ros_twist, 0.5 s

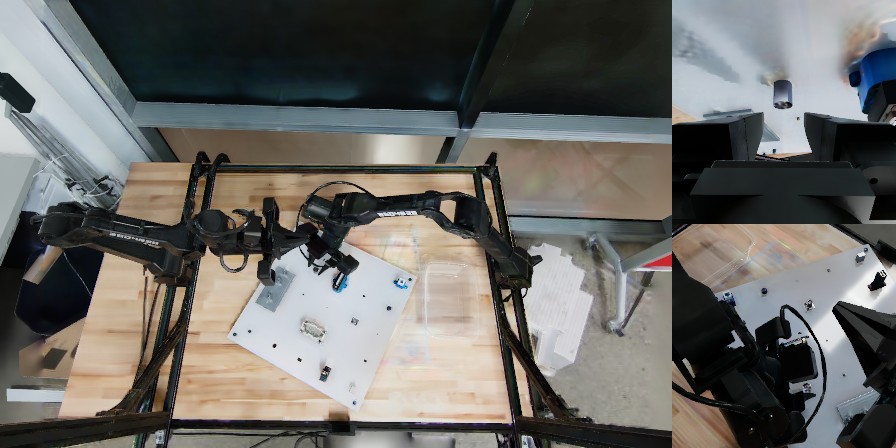R 532 -14 65, 43 51 -74, -76 65 1, 33. Camera 469 303 1037, 1 -42 -91, -100 -1 0

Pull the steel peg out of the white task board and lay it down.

twist: {linear: {x: 0.001, y: 0.002, z: -0.039}, angular: {x: 0.00, y: 0.00, z: 0.00}}
gripper: {position: 0.034}
